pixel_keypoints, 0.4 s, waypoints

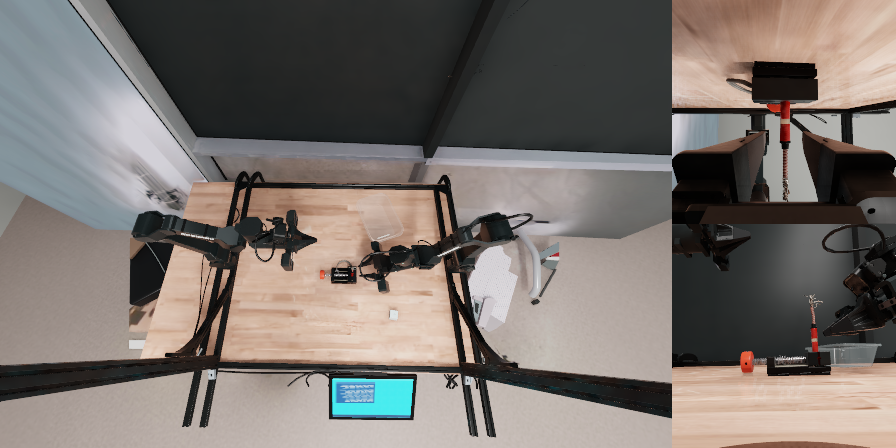R 96 176 1004, -90 26 36, 9 90 -43, 32. Camera 1058, -1 -42 -91

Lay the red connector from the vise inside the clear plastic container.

R547562503516564500518580504
